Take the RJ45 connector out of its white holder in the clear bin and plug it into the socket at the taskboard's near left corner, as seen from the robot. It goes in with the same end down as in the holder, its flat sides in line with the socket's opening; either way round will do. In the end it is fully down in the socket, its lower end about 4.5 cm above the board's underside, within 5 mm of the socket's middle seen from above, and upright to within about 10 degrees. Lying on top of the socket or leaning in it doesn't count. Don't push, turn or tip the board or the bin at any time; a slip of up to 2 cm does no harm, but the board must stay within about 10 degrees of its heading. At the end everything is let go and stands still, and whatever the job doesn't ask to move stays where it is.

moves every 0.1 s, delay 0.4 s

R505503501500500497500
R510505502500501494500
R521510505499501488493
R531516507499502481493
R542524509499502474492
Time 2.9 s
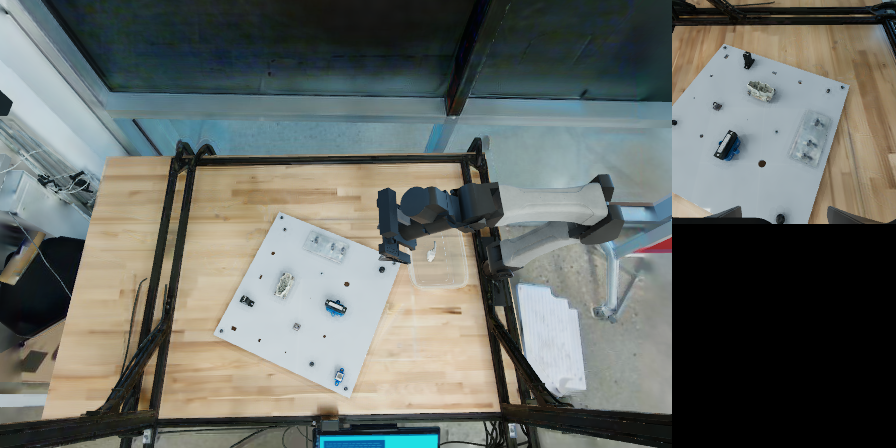C567 R527710327428569501500499600074

R549530508498502470500
R553535507498502466491
R555537506497501464500
R554533505497501464491
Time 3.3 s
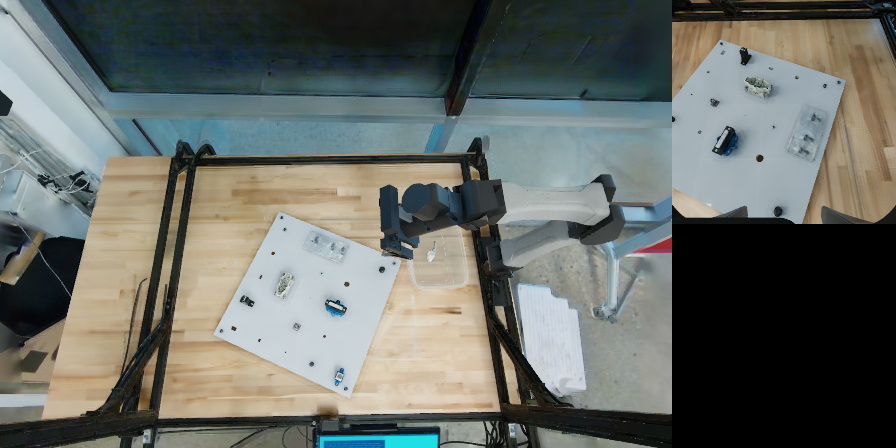C567 R530709328431572502502499600064

R552529505497501465500
R549525504497501466490
R547522503496501467500
R548523504496501469492
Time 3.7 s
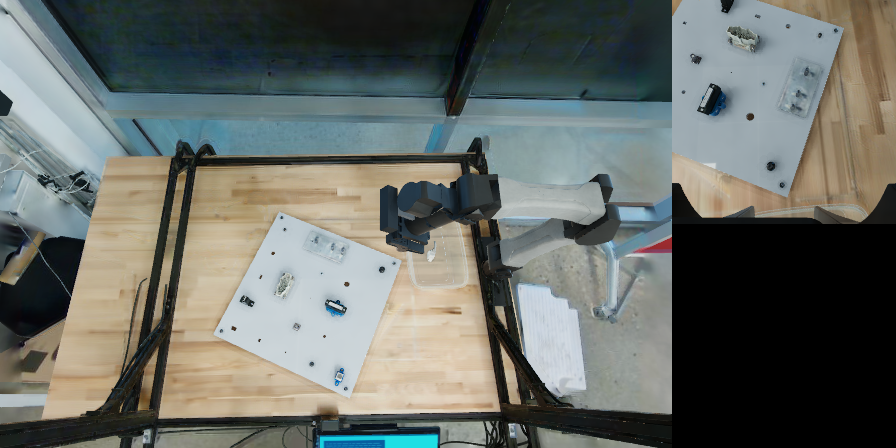C567 R541715331450587504506499600053

R549522505497501472500
R541518503497500478500
R540521501497499481500
R538521501497499483500
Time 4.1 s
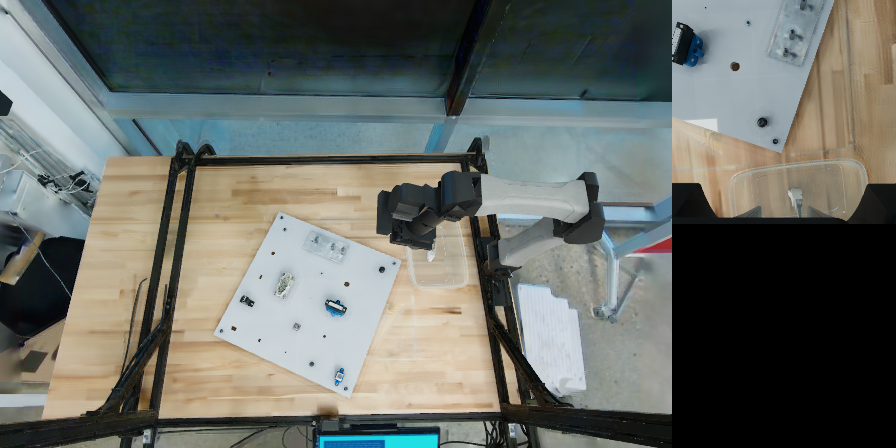C567 R551721333475597503508499600041

R537521501498499485500
R533516501498499488500
R529512500498499491500
R524509501499499492500
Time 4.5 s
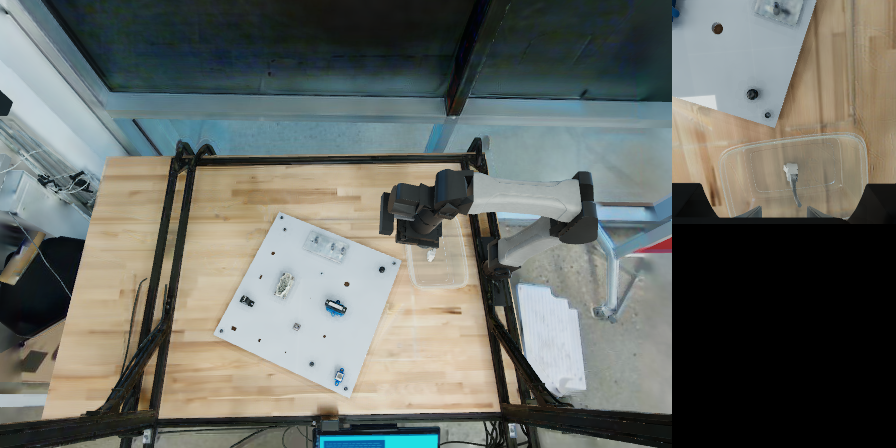C567 R558725335487599502509499600039

R523509500499499493500
R522510500498500492500
R523511501498500492500
R522512501499500492500
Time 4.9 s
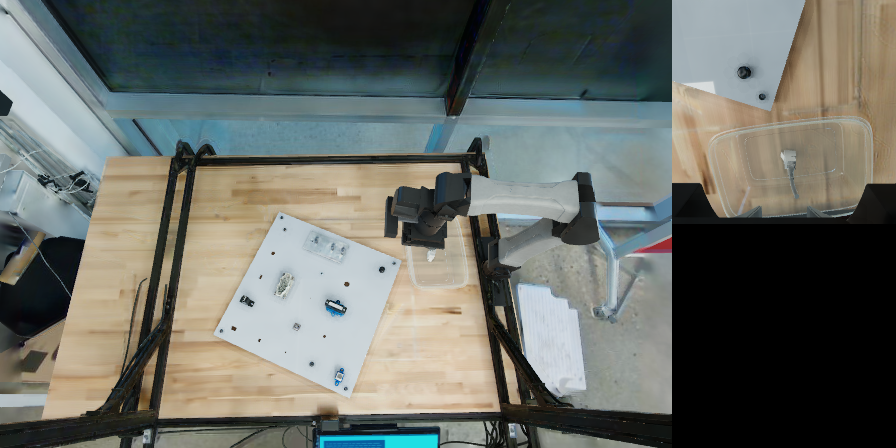C567 R563728336493600502509499600039

R520511499499499493500
R517508499499499494500
R513506499499499494500
R512506499499499495500
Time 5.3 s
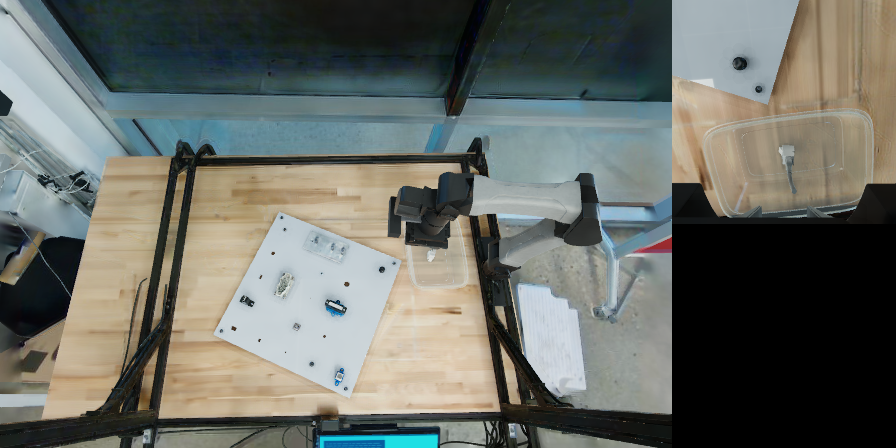C567 R566730336495600501509499600039

R512506499499500494500
R512506499499500494500
R511505499499500495500
R509504500499500496500
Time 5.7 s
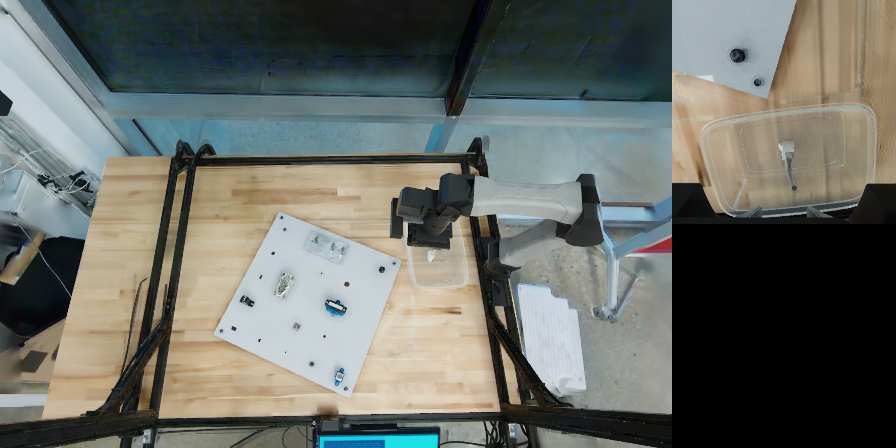C567 R568730336496600501509499600039

R507502500499500497500
R505500500
R504500499
R503500499
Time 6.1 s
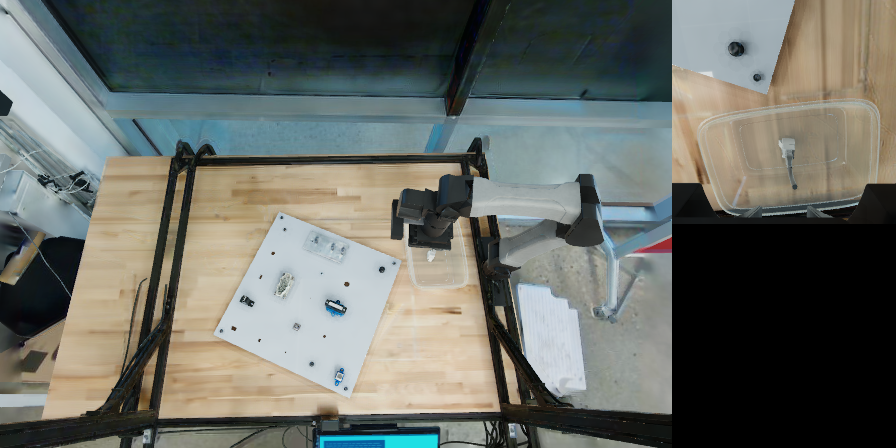C567 R569732336499600501509499600039

hold
hold
hold
hold
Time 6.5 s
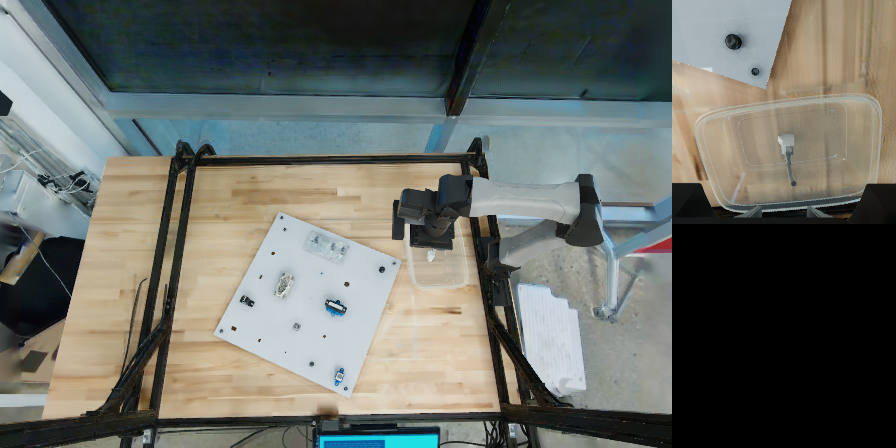C567 R570732336500600500509500600039

R499502500500500503500
R498505501501501507500
R496509502502502513500
R491512504502503520500
R485514505503504525500
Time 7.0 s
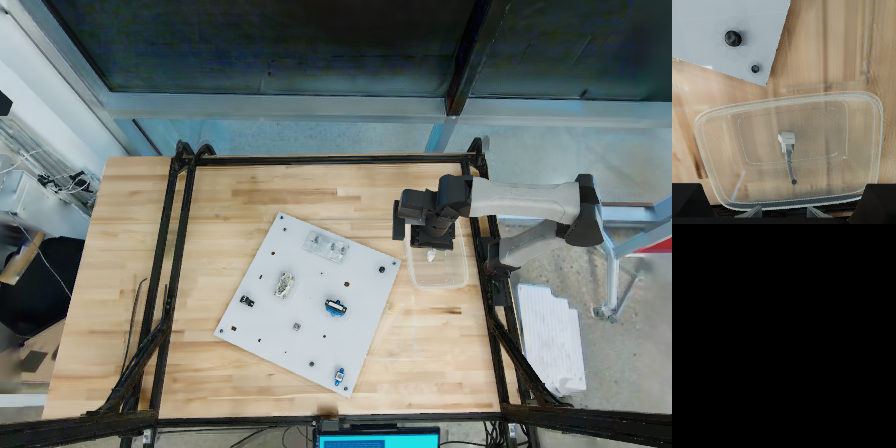C567 R571732336501600500509500600039

R480515505503504527500
R477520504502503525494
R475523504502502522494
R476518504501501517500
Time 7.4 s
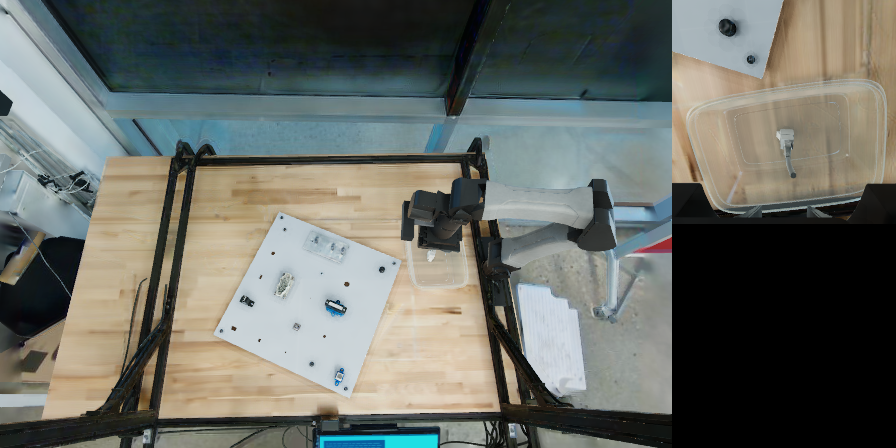C567 R575735336494600502511499599039

R476515503501500513496
R476511503501500511494
R479511502501500509500
R482510502500500508500
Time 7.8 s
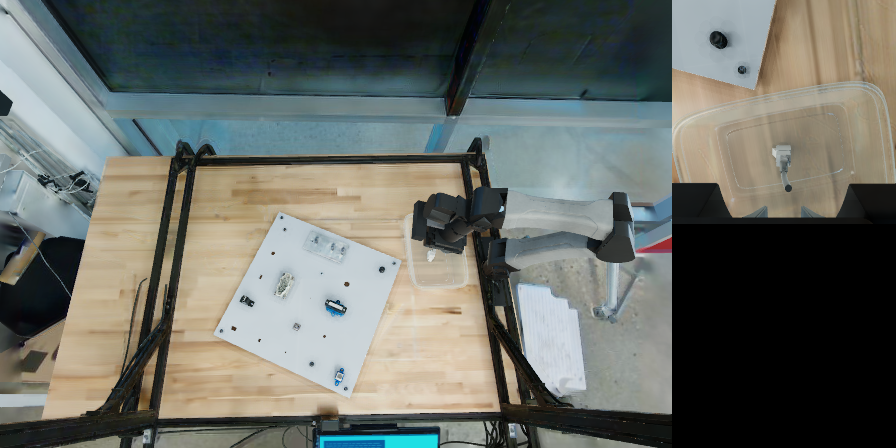C567 R576743337477597504515499599032

R483508501500500507500
R484505501500500507500
R485504501500500506500
R486506501500500505500
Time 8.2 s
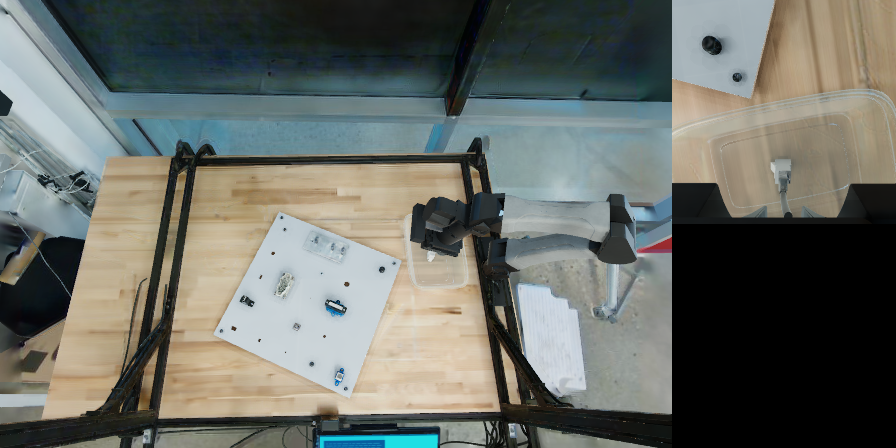C567 R574748337473596505515499599029

R487507500499500505500
R488507500499500505500
R488504500499500504500
R487502501500500504500
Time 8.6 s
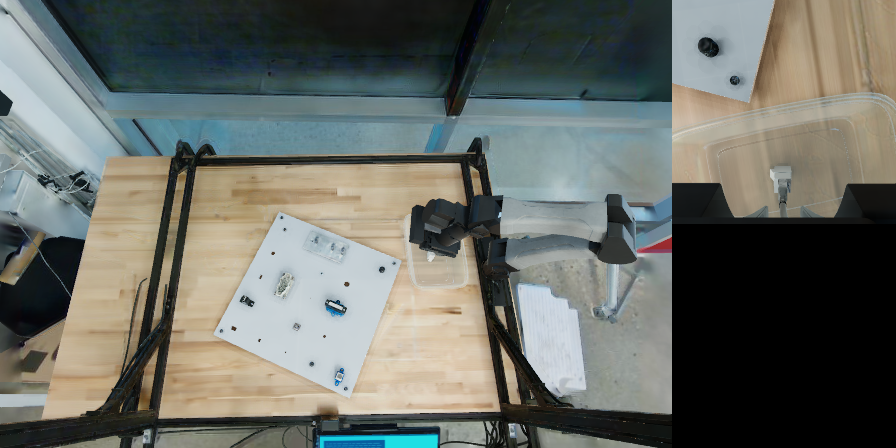C567 R573750338471596506515499599028

R487500501500500504500
R488500501500500504500
R488500500500500504500
R488500500499500504500
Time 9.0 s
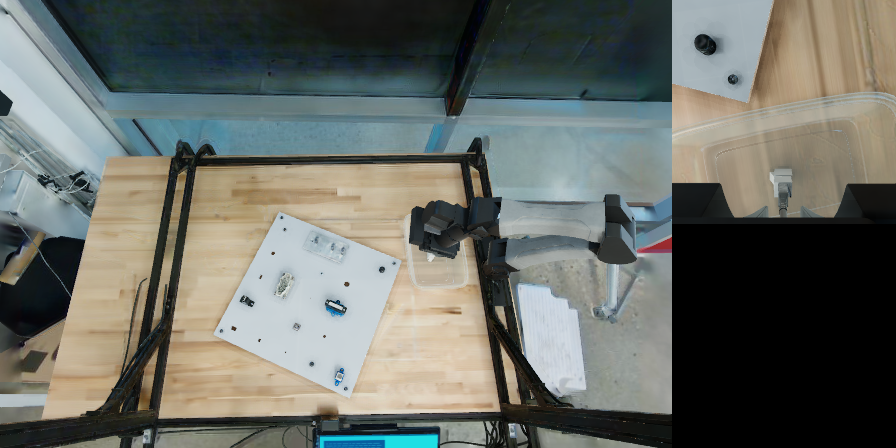C567 R573752337471595506515499599028

R490500500499500503500
R493500500
R496499500
R498499500
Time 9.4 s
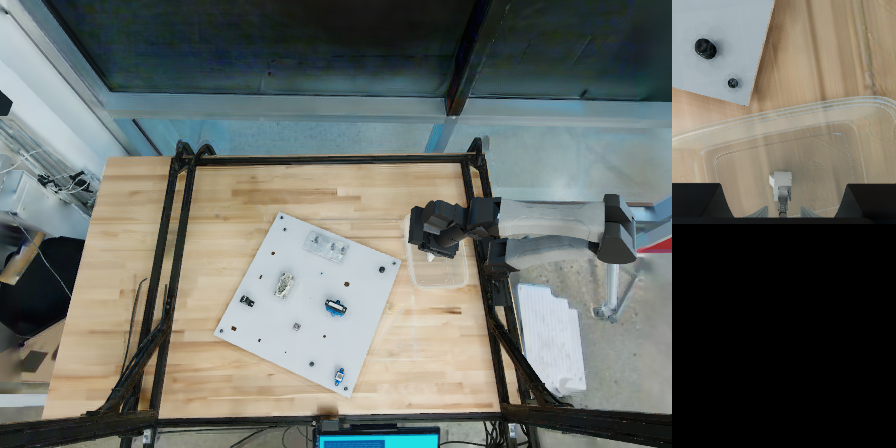C567 R572752338470595506515499599028

R499499500
hold
hold
R500499500500500500472
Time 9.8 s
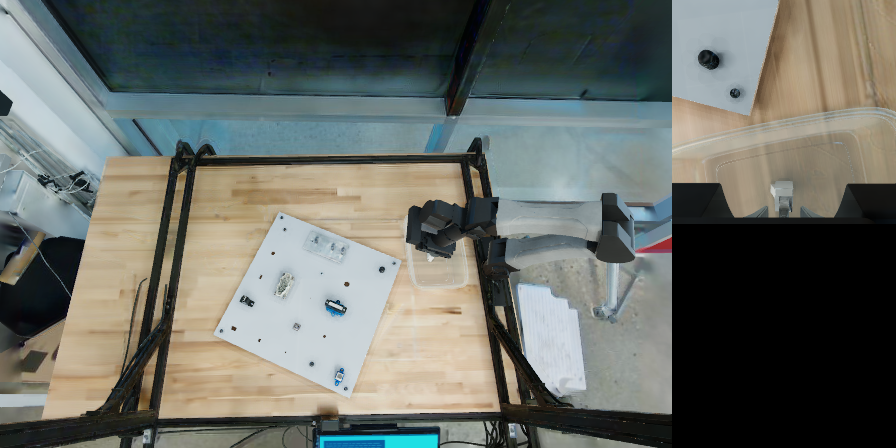C567 R570752338468594505515500599028

R500499500500500500472
R500499500500500500486
R500499500501500500494
R500499500501500500494
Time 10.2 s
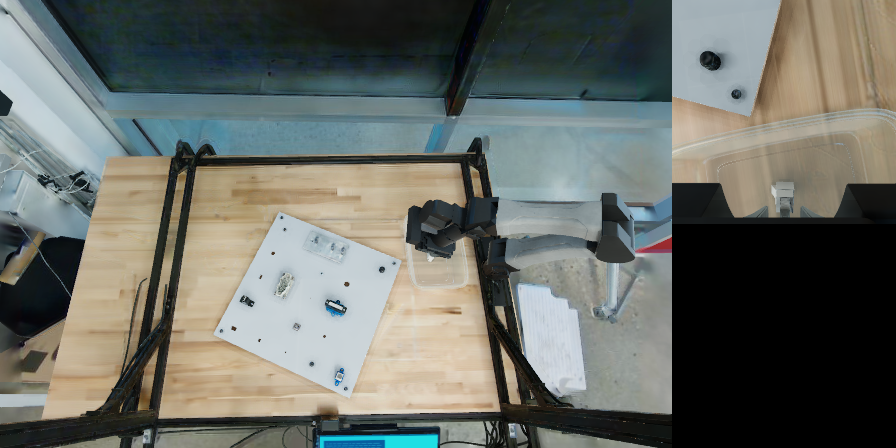C567 R570752338467594505515500599021

R500499501500500500494
R500498501501500501494
R500498500
R501497500501500503494
R501496500501500504494
R501495500502500505494
R503497500502500504494
R505499499501500503494
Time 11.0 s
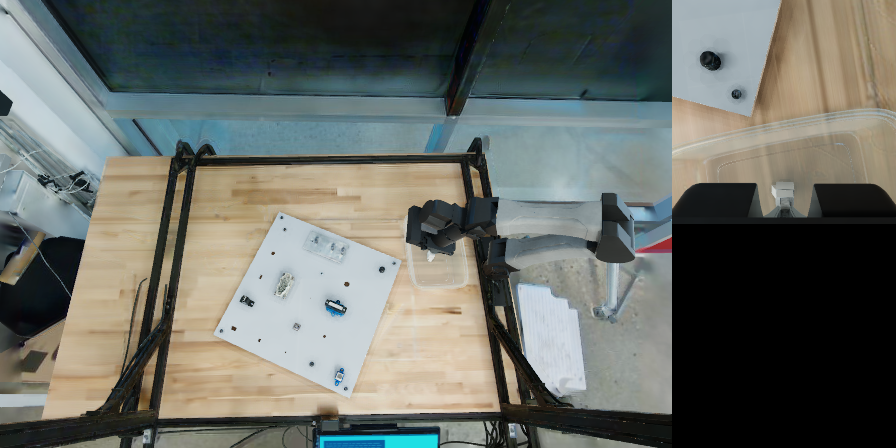C567 R570752338467594505515500599007

R506500499501500503494
R508501498502500504494
R509500498502500506494
R508502498501500504494
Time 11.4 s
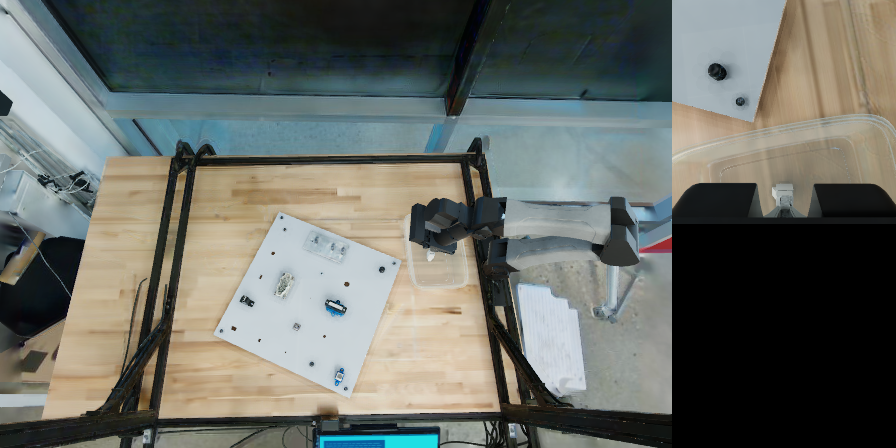C567 R568749338461592507515499599007

R507504499
R506507499
R507508499500500497494
R507508498500500497494
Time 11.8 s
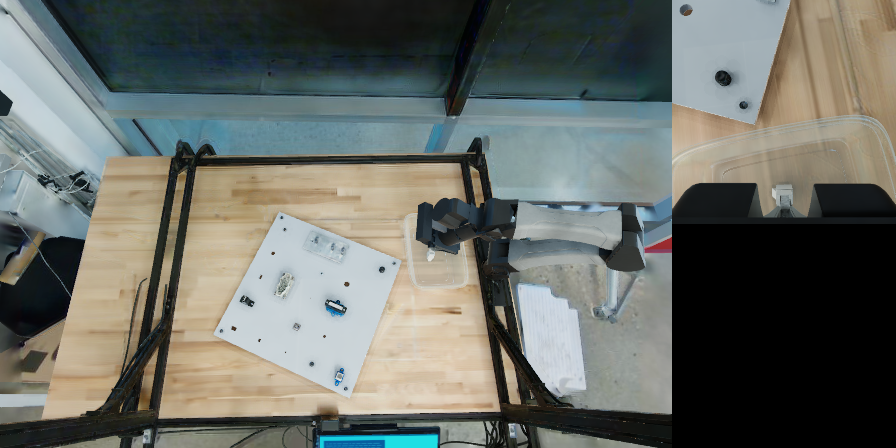C567 R569747338454588509515498599007

R507508499499500497494
R506507499
R503504499
R502502499
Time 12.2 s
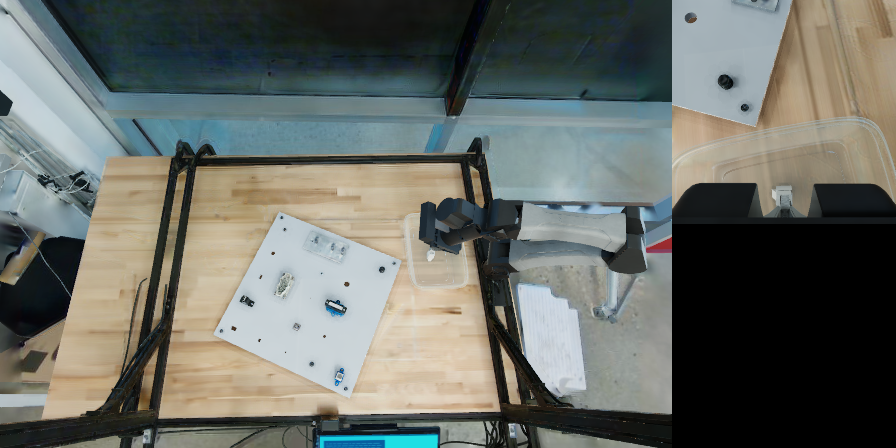C567 R569747338452587509515498599007

hold
hold
R501491500
R500482500499501501494
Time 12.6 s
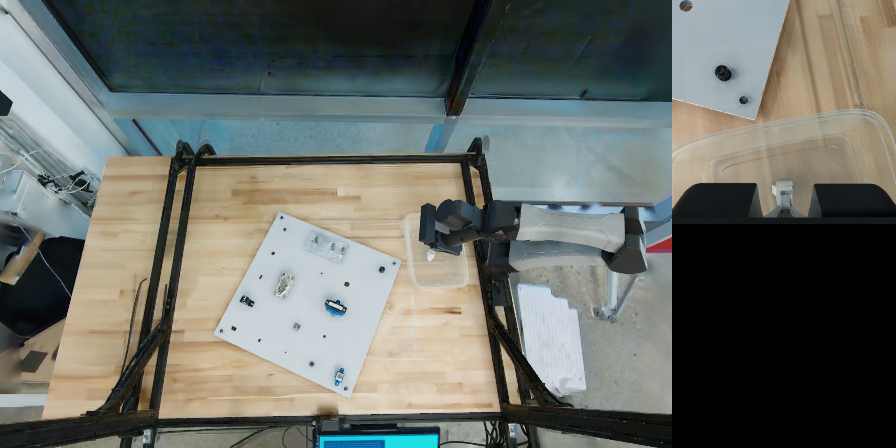C567 R570749337454588508515498599007

R497466496498502502494
R491450492497502504494
R481454481496503506494
R477469470494503505494
R477486464493505502494
R485493478496508499494
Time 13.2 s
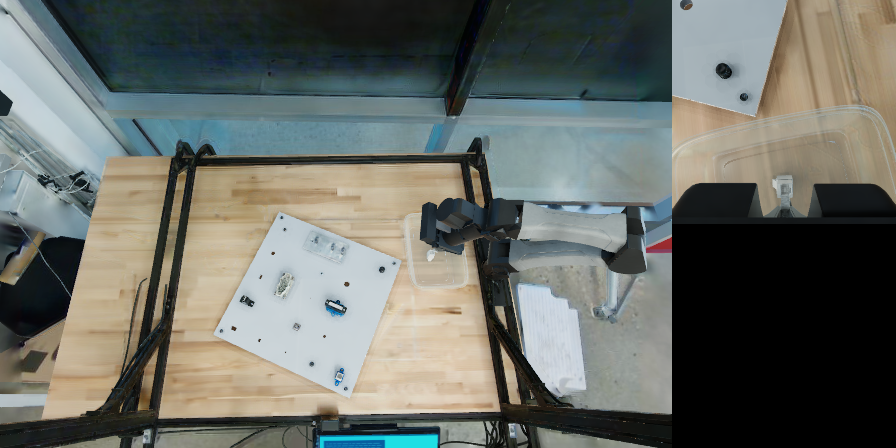C567 R571745337454589508516499599007

R478490481497510503494
R470486479498510507494
R461484471498508509494
R463484478498508509494
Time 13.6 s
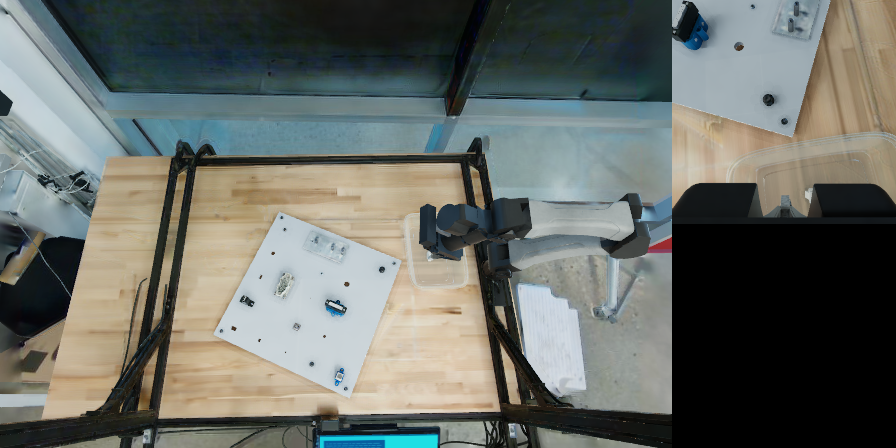C567 R565737327451587501512506599007

R460484478498509511494
R459484475497509511494
R455484468497507511494
R460484475497507511494
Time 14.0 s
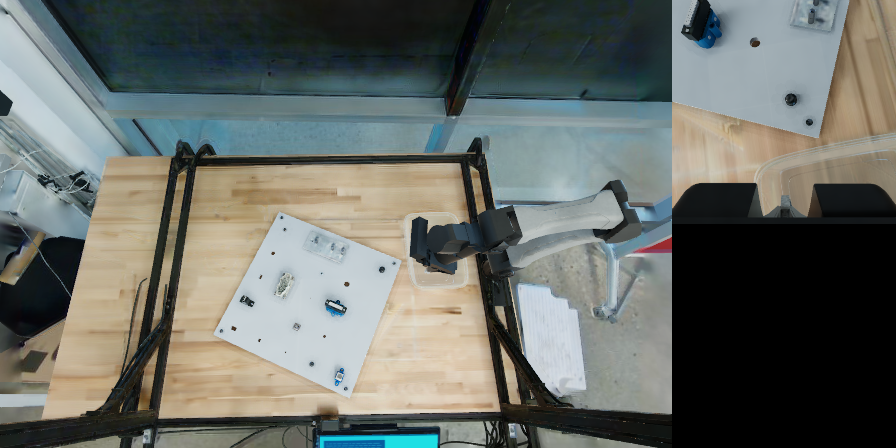C567 R561738319454589500516508598007

R459483474496507512494
R458483472496508512494
R454484464496507511494
R460484471496506511494
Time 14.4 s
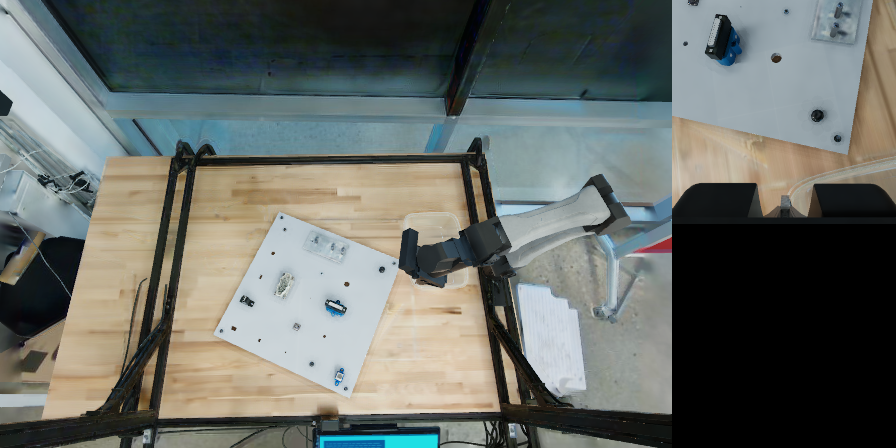C567 R554738311452588500519511598007

R460484471496506511494
R460484470495507511494
R455485462495506511494
R462485470495505510494
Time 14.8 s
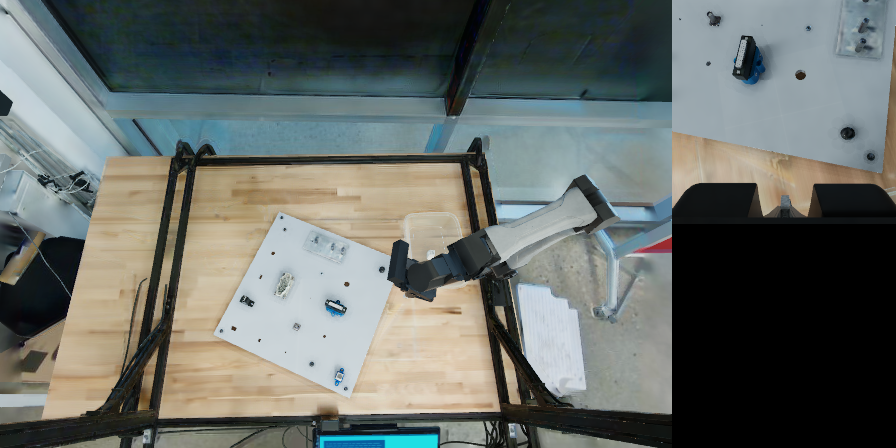C567 R546738302449586500522514597007

R462485469495506510494
R461485468495506510494
R456485460495506510494
R463486468495505510494
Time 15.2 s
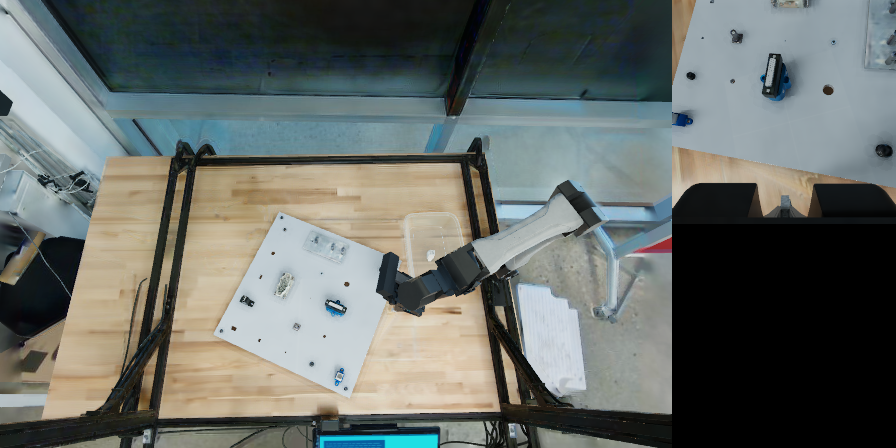C567 R538737294446584499525517595007

R463486468495505510494
R463486467495506510494
R458487460495506510494
R465487466495504509494
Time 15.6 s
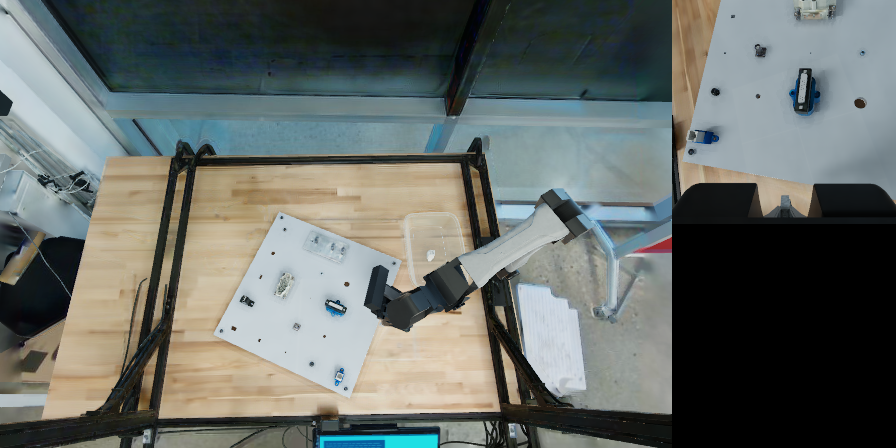C567 R530737285443582498527521594007

R465488467494505509494
R464489467494506510494
R462490463494506510494
R469491469494505509494
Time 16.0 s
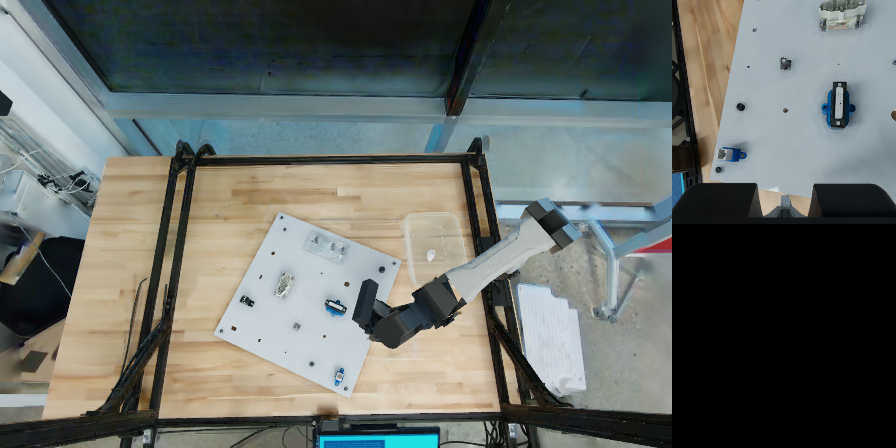C567 R523737276440580497528525593007

R473494474495504508494
R474496479496504507494
R474498479497503507494
R477498479498503506494
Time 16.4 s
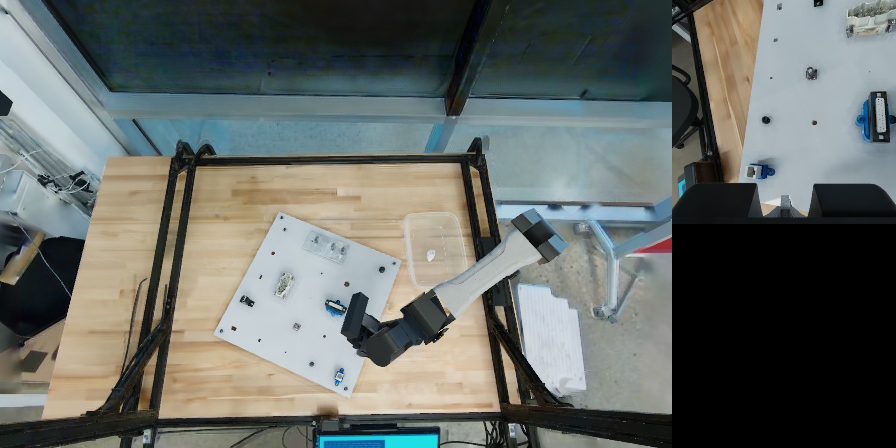C567 R515737268437577496530529591007

R480497481498502506494
R482493484498502506494
R484494486498502506494
R484496487498502506494
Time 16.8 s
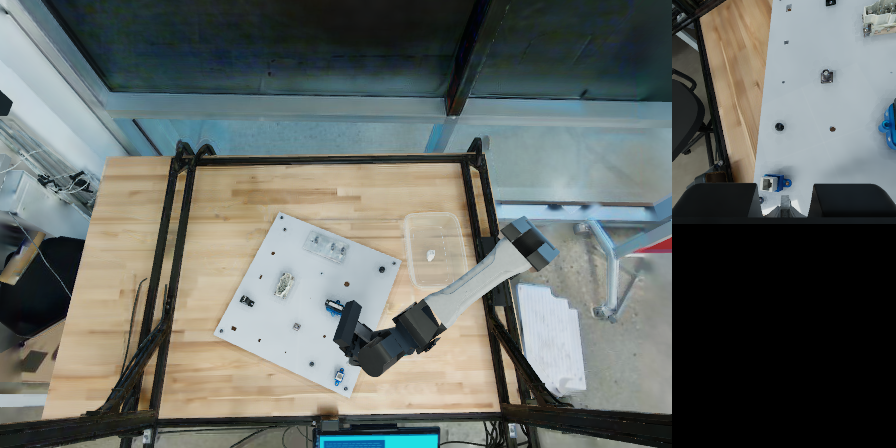C567 R511739264436576496531532589007

R484499487498502506494
R484501487498502506494
R485499487498502506494
R487497488498502505494
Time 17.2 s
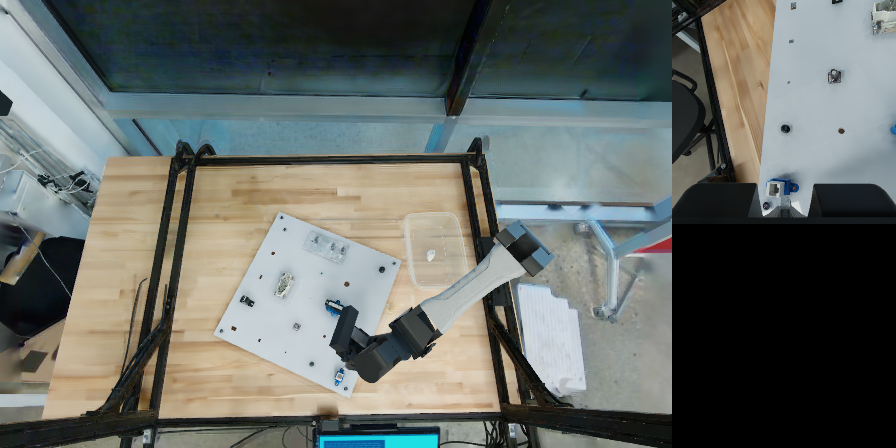C567 R509740262435576496532532589007

R489496489498502505494
R489496490498502505494
R489495491498501505494
R490496491499501504494
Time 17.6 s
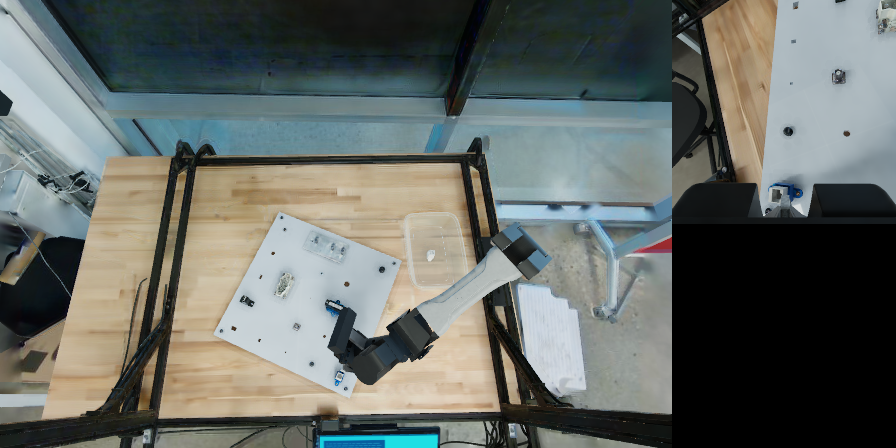C567 R508742261434575496532533589007

R492496492499501503494
R493496494
R496495497
R497496500
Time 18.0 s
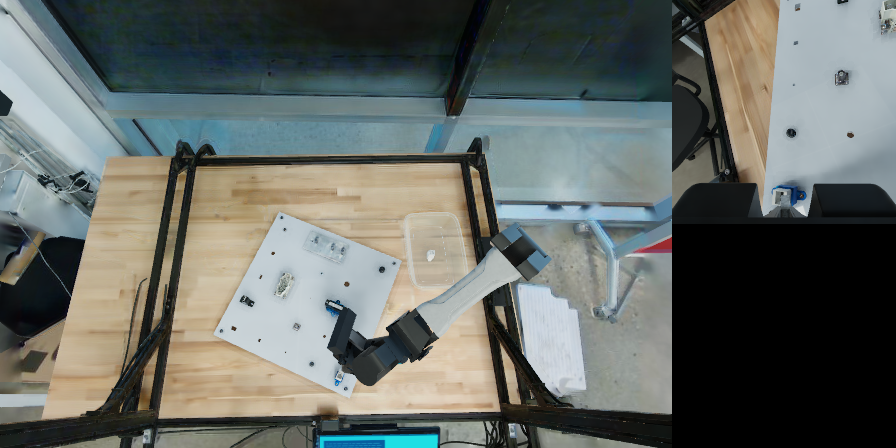C567 R507742260433574495532534589007

hold
hold
hold
hold
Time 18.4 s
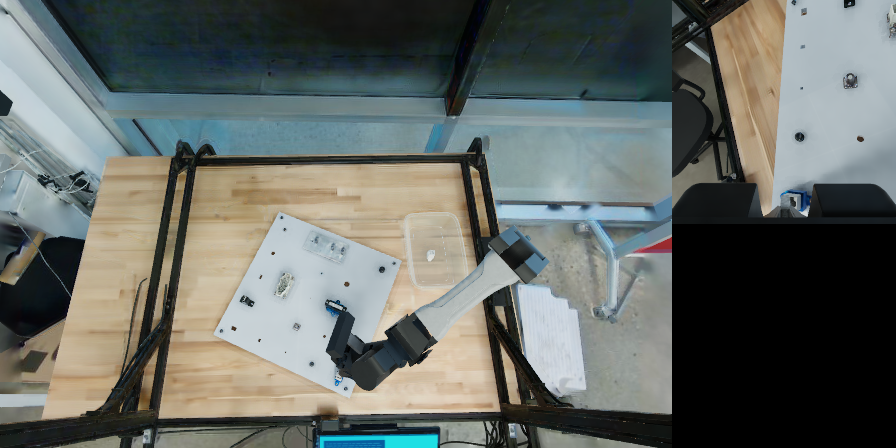C567 R505741258432573495531535588007

R501503500
R502506499501500499494
R502508498
R503510498502499498494
R503511498
R502510498
R502508498501499498494
R502507498
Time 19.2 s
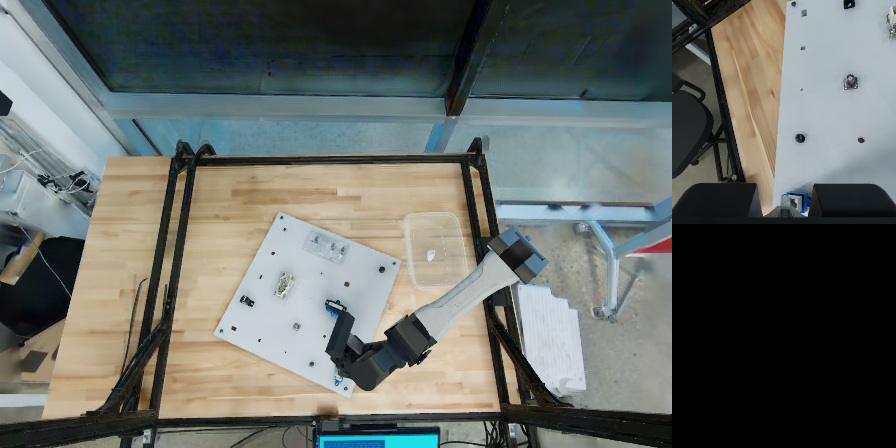C567 R505741258432573496532535588007

R502506498
R502504498
R502503498
R502503498
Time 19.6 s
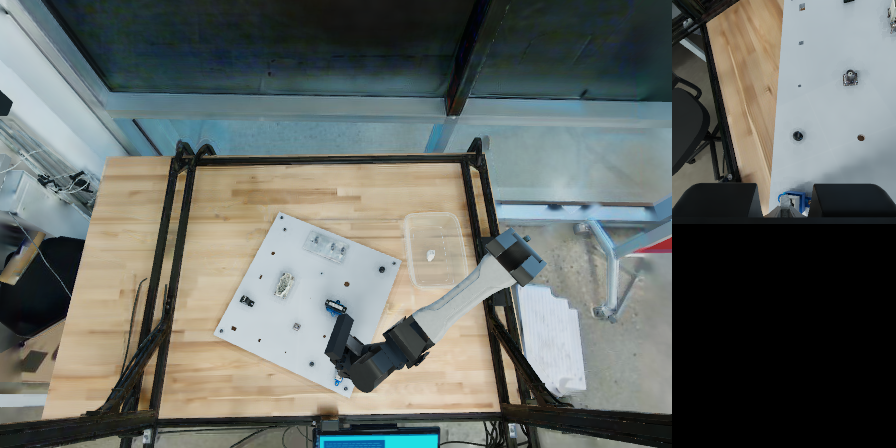C567 R505743258432574496532534588007

R503503499
R503503499
R502502499
R502502500
R502502500
R502502500
R502502500
R502502500
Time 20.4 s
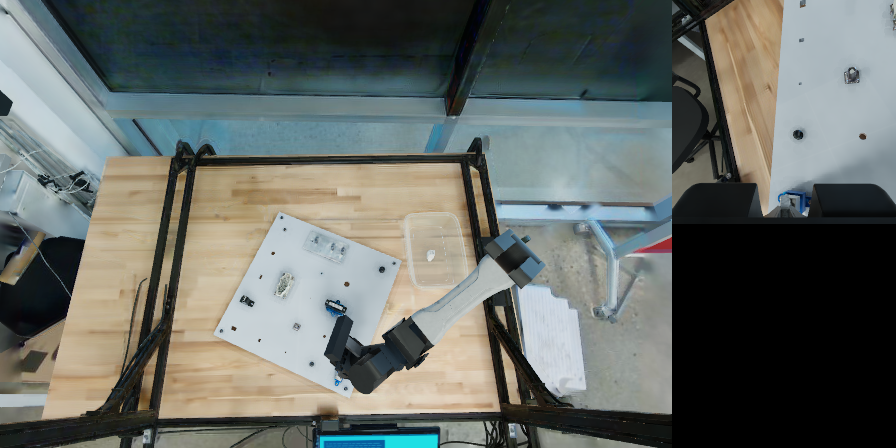C567 R505744257433574496532533589007

R501502500
R501502500
R502502500
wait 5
R504500501
R507502502
R507503502
R508503503
R511502504501499499494
R511502503
R511502503
R511502503
R511503503
R511503503502499498494
R511502503502499498494
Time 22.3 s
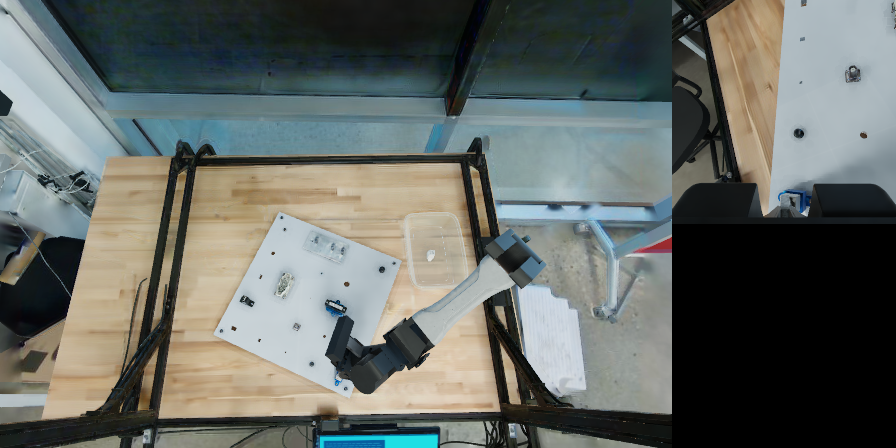C567 R506745257432573496531534589007

R510502503502499497494
R507503504
R500500500500500500494
hold
hold
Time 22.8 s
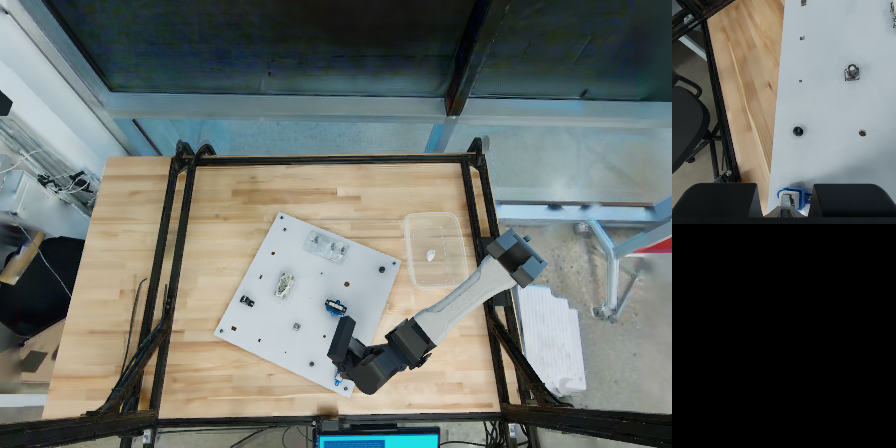C567 R506745257432573496531534589007

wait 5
R501500501
R501499503
R502499504
R502499505
R502500504
R502500504
R502501504
R502501504501500498494
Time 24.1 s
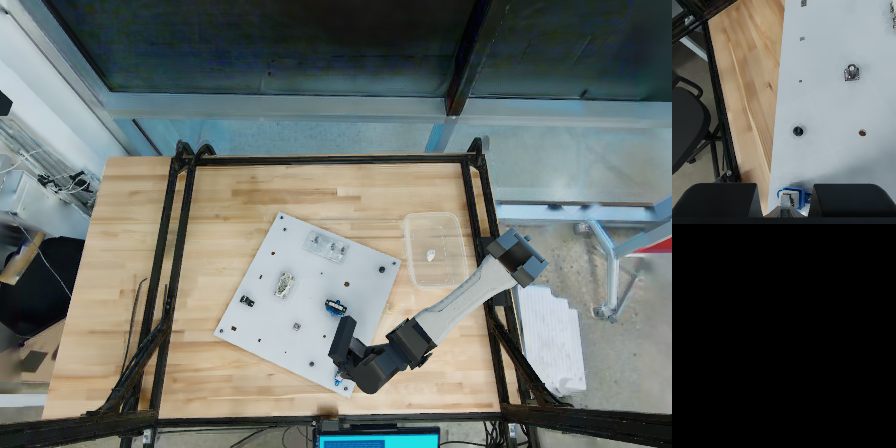C567 R506745257431573496531535589007

R502501504
R502501504
R502501504
R502502504
R500500500500500500494
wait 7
R500500502
R500500504
R500500506500501500494
R500500507
R500500505
R501501505
R501502504
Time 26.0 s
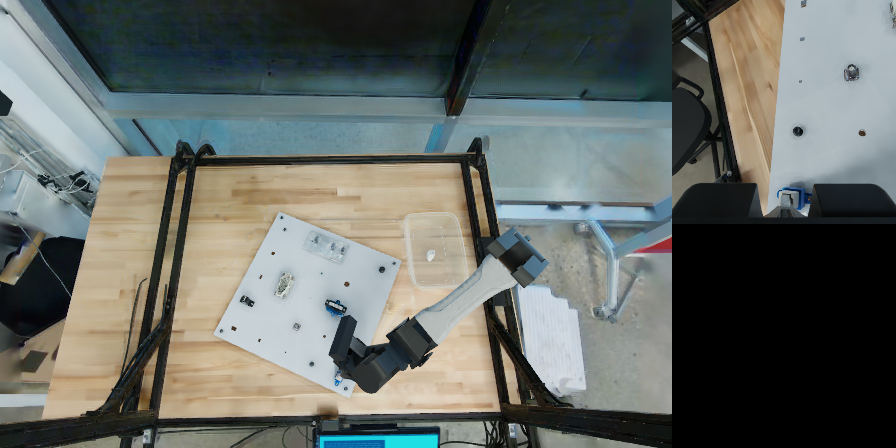C567 R507745257431572496531535589007

R501503504501501499494
R501503504
R501503504
R500503505
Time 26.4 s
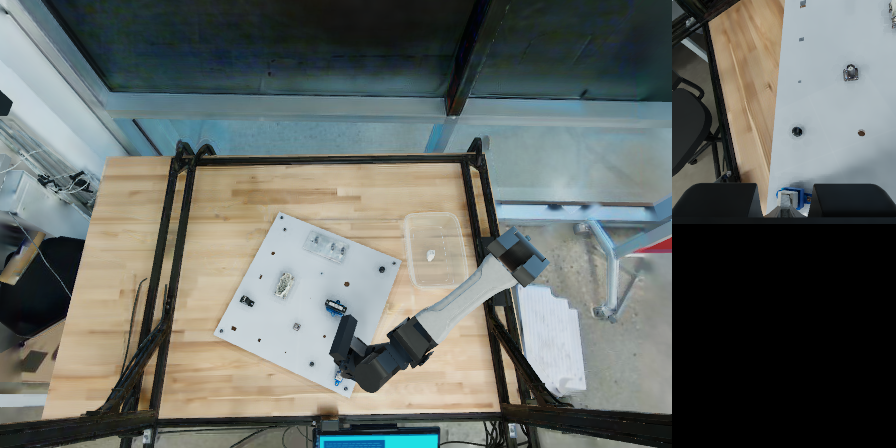C567 R507745258431572495531535588007

R500504505
R500500500500500500494
R500500500
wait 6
R499502500
R499505500501500499494
R498506500501500497494
R497507499503500495494
R496508499504500492494
R495509499505500490494
R494510499506500488494
R494510498506501488494
R495510498506501487494
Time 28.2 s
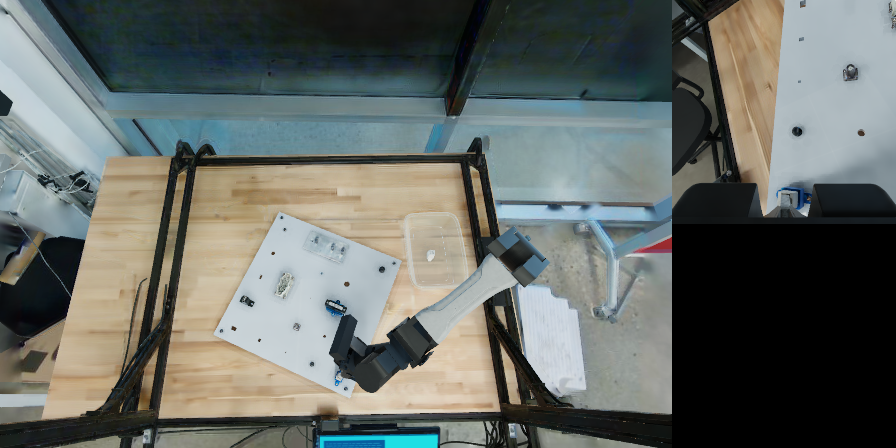C567 R507745258432573496531534589007

R495509499506501488494
R495510499506501488494
R495510498506501488494
R495511499505501488494
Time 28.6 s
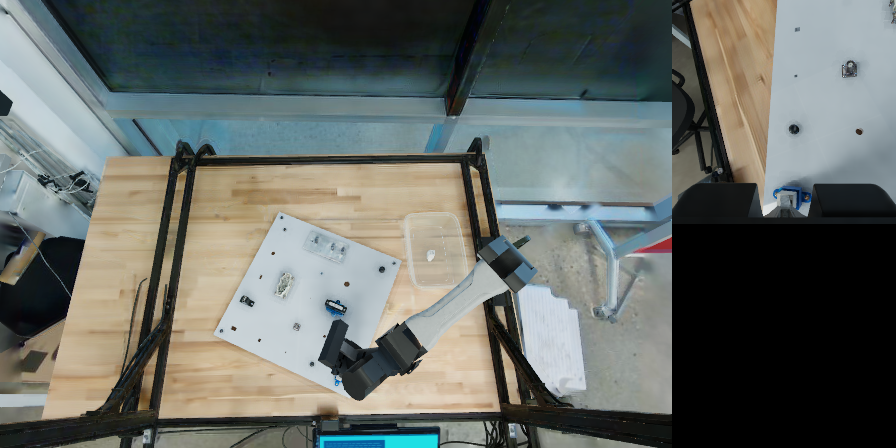C567 R506745257440580500534525591007

R495513499505501488494
R496514498504501489494
R496516499504501490494
R496515498504501491494
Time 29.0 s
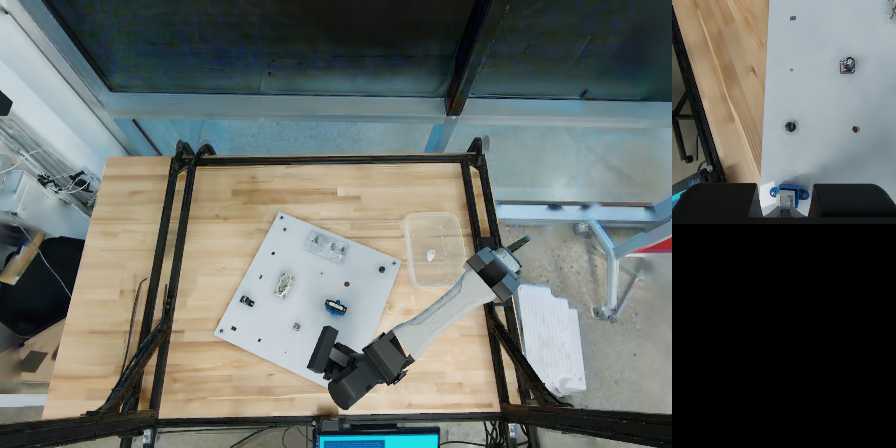C567 R505746257450586506536515592007

R495514498504501492494
R495514498503501494494
R494512497502501496494
R494511497
